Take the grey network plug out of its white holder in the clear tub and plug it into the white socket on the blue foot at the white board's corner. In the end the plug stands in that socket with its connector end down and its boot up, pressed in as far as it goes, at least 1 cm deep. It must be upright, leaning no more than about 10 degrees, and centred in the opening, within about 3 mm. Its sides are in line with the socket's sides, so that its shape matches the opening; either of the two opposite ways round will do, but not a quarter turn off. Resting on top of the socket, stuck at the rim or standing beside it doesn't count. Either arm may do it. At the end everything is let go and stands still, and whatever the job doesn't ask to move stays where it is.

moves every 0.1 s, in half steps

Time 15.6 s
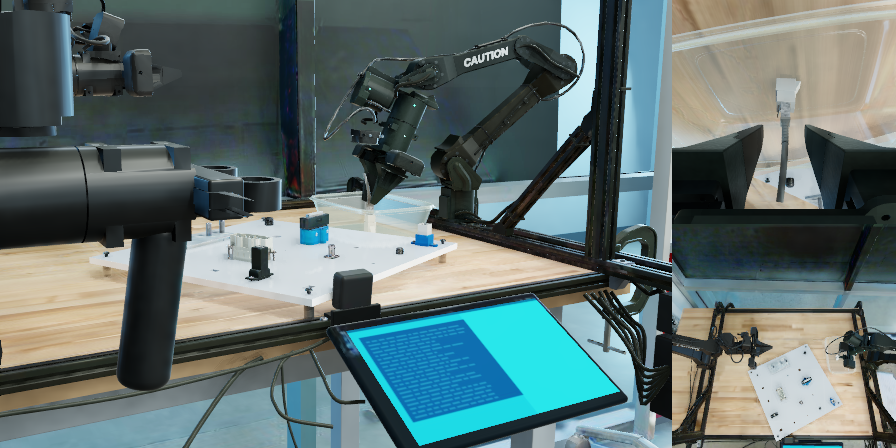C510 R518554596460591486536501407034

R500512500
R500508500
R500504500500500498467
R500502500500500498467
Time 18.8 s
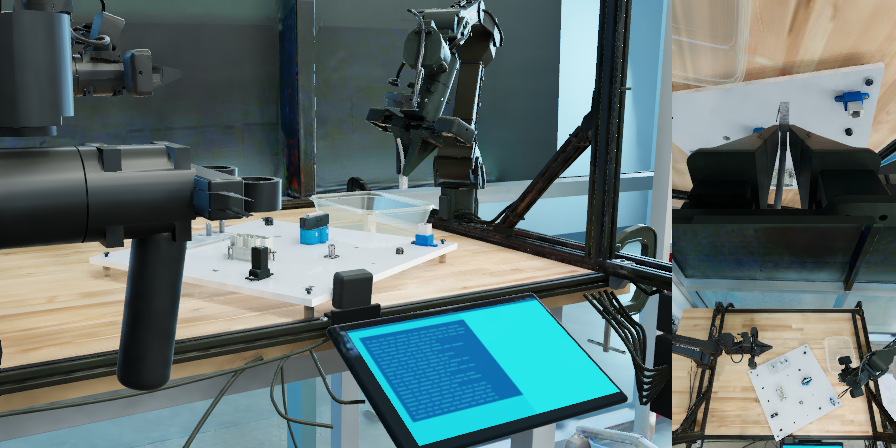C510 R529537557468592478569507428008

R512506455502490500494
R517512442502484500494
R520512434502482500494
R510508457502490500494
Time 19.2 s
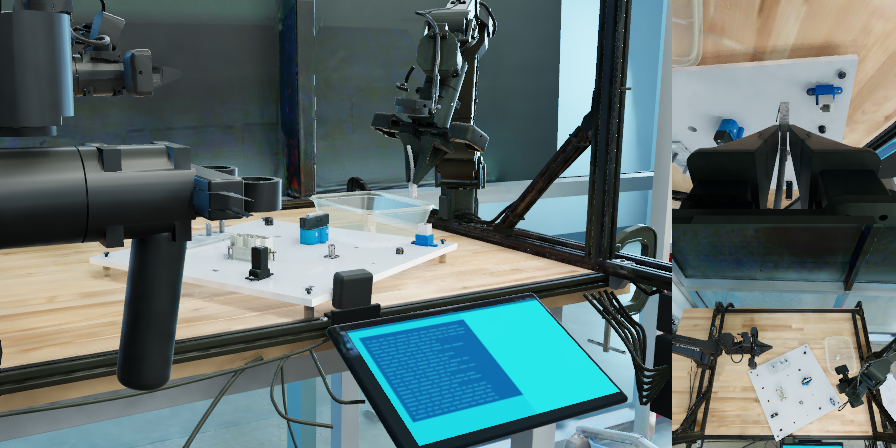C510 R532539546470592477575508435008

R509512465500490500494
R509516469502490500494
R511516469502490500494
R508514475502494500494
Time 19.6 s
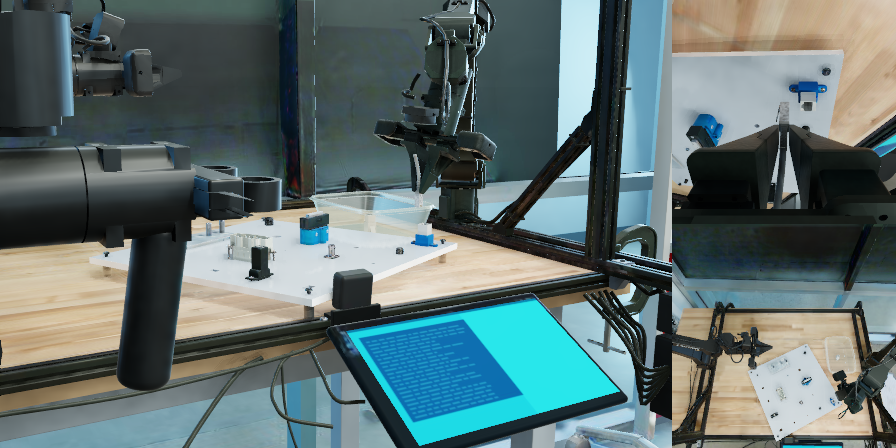C510 R534542540471593476579509439008

R506510481500494500494
R504508483
R503506488
R503506488500496500494
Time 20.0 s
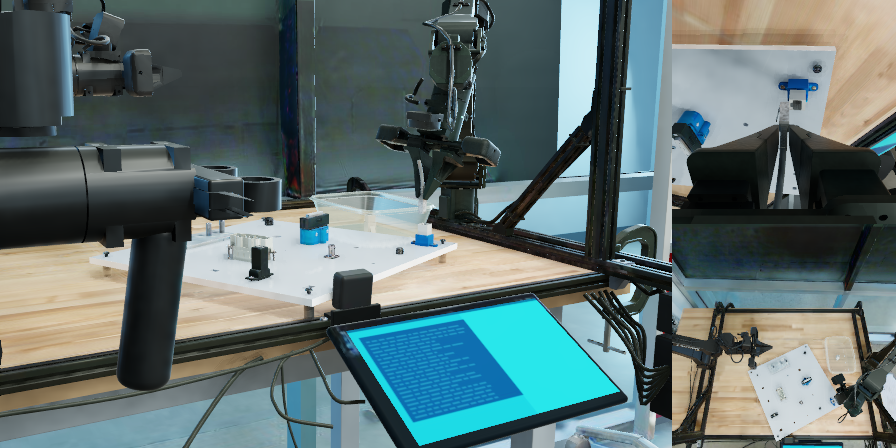C510 R534543537472593475581509442008

R503504490
R503506490500496500494
R503506490
R501502494
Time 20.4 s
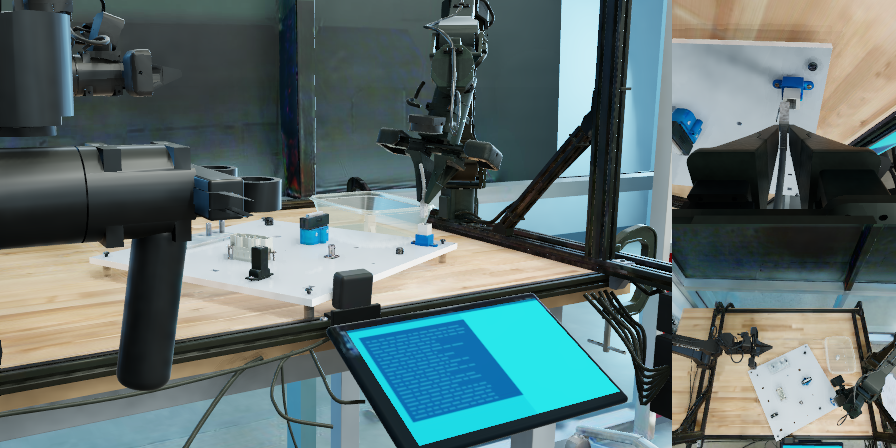C510 R535544535472593475582509443008

hold
hold
hold
R502508496
R501518494500500502494
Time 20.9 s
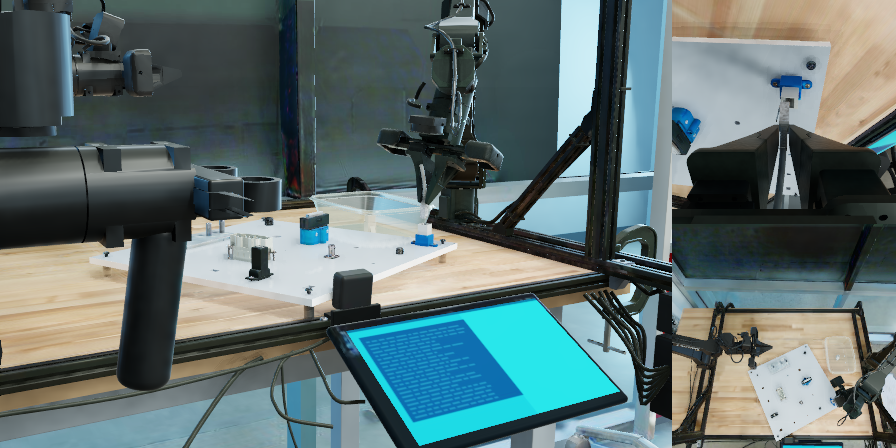C510 R535545535472593474582509444008

R502518496
R500512498
R500506498
R500506498
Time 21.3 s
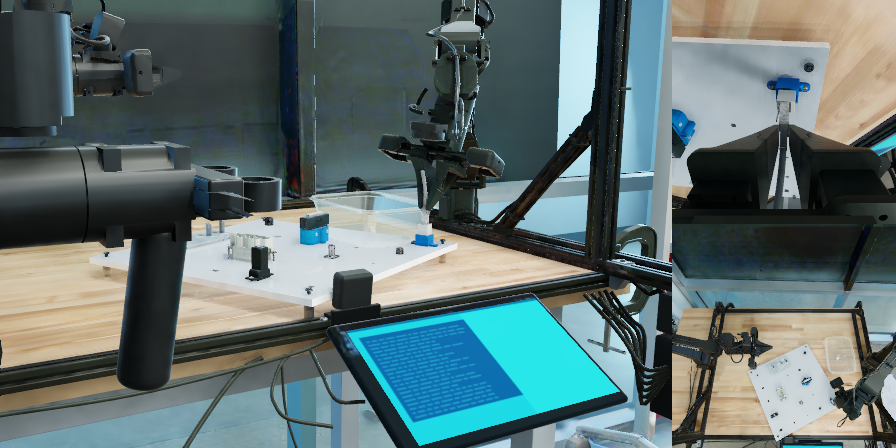C510 R535547534471592474582510444008

R502508496
R502508496
R502508498494500499494
R500510502488500497494
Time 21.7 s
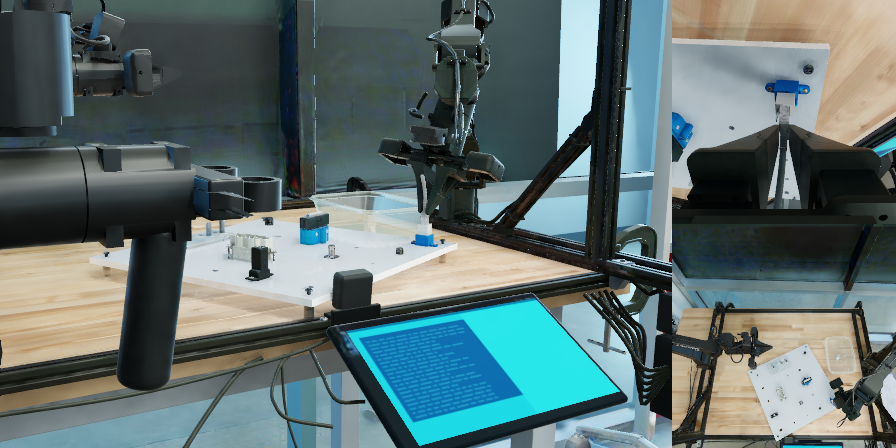C510 R535548534472592473582508443008

R500512504486500497494
R500510504488498497494
R498510504488500497494
R500510504492500499494
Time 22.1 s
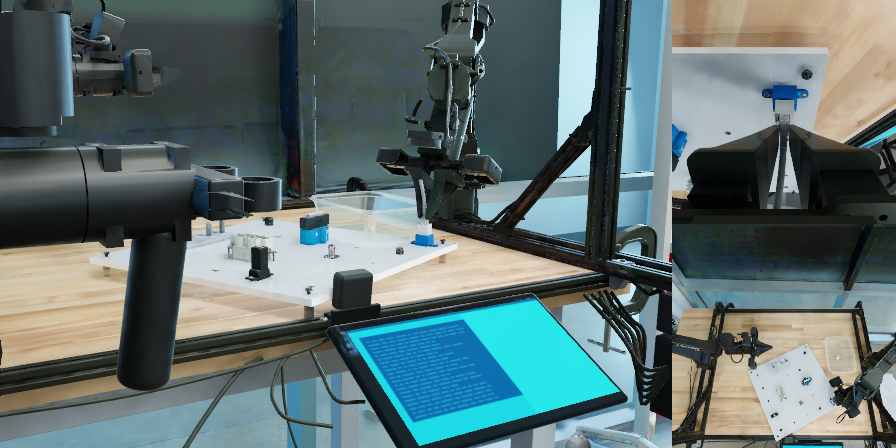C510 R535550534474589464582501443008

R500514504
R500510504
R500508504
R500508502
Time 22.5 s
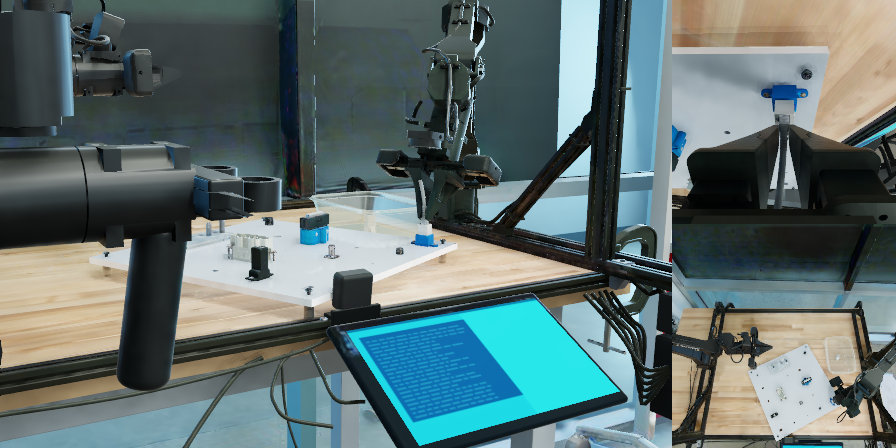C510 R535550534473589462582501443008

R500506504
R500506504
R500508502
R500508502
R500506504
R500506504
R500508504
R500506504
R500506504
R500508502
R500504502504500500524
R500502504504500500524
R500500504502500498518
R502494504
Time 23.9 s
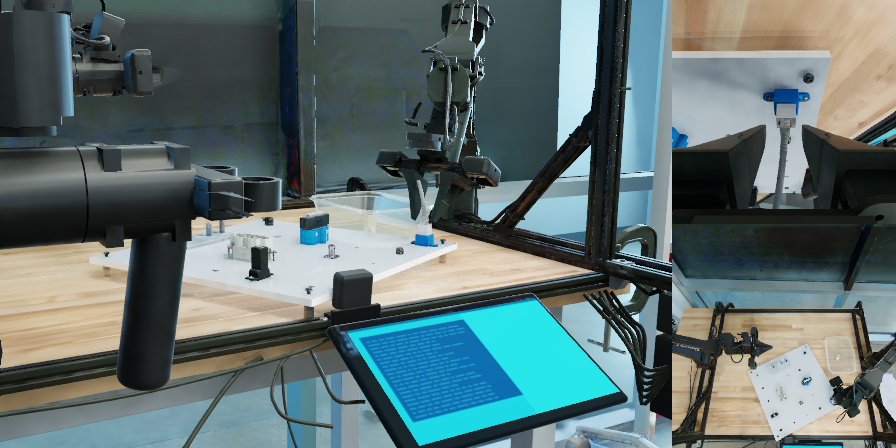C510 R535551535474590464582501443029

R507480509
R509468515
R516446523
R521430528
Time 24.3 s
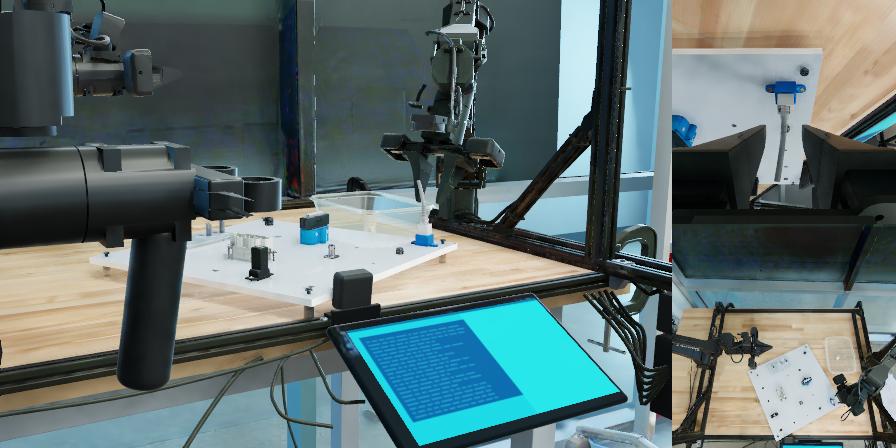C510 R538543538474590464582501443029

R521432528
R517444527
R512460519
R509472513
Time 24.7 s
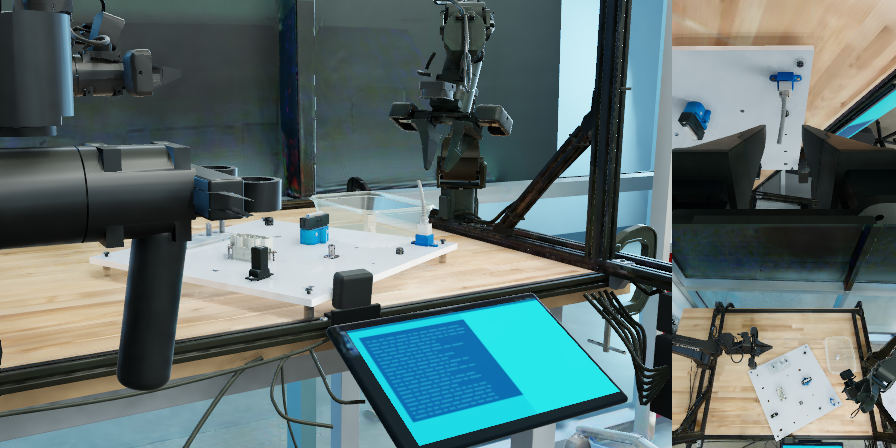C510 R541532542474590464582501443029

R505486506
R500496502
hold
hold
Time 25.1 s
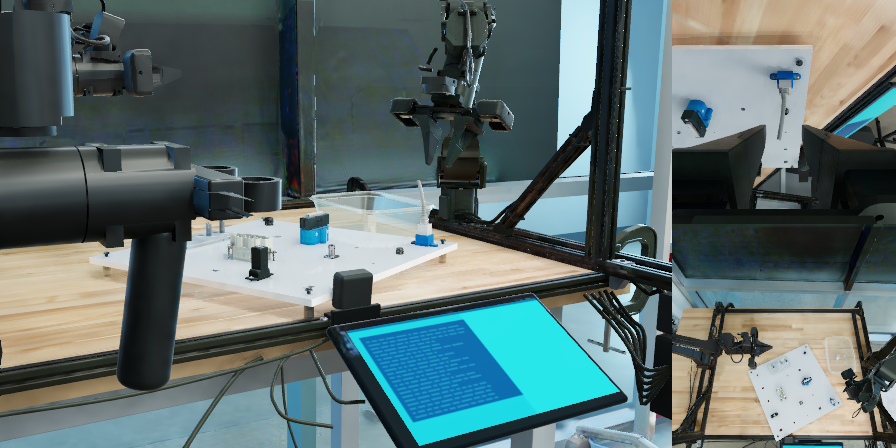C510 R541531543474590464582501443029

hold
hold
hold
hold
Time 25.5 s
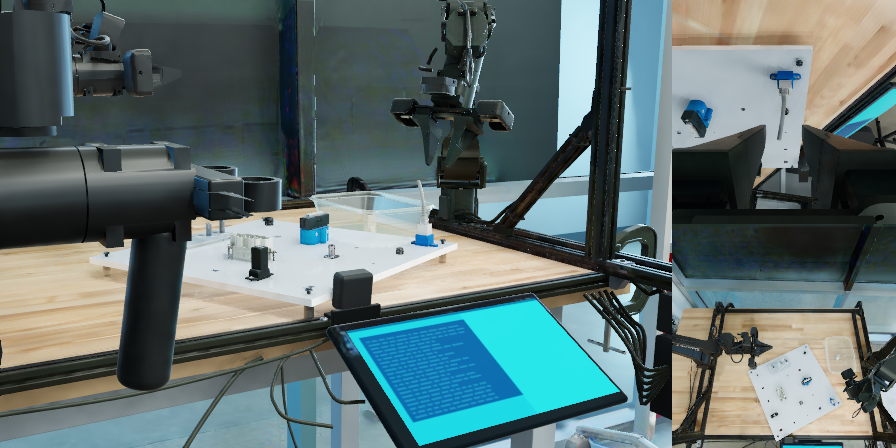C510 R541531543474590464582501443029

hold
hold
hold
hold
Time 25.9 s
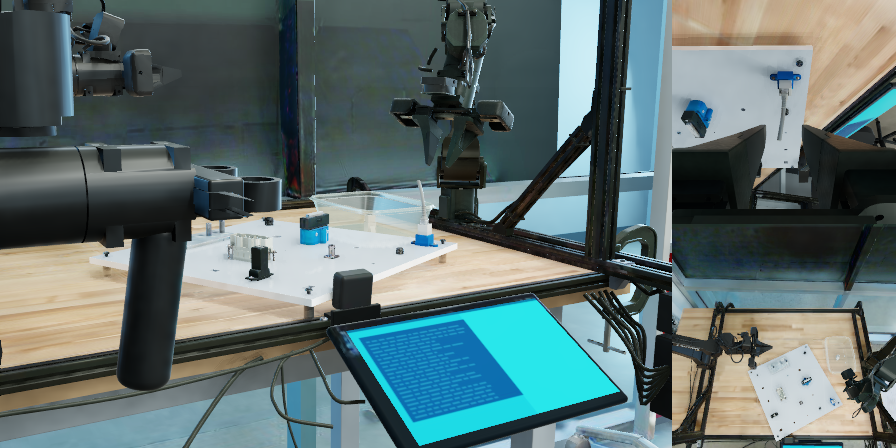C510 R541531543474590464582501443029

hold
hold
hold
hold
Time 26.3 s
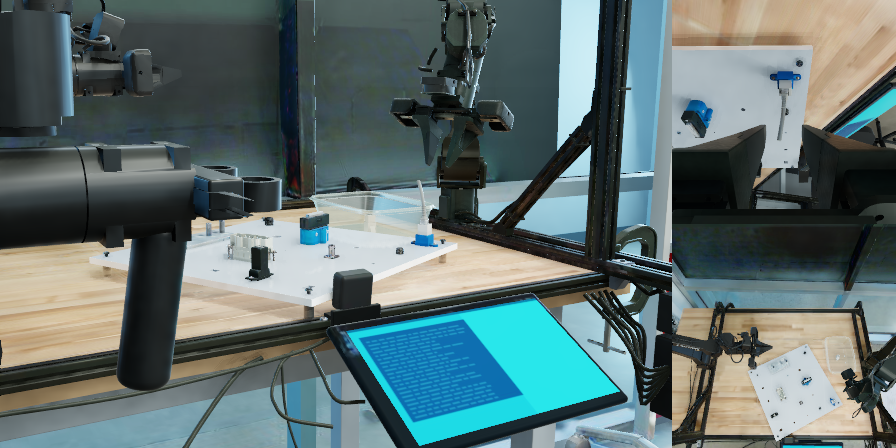C510 R541531543474590464582501443029

done
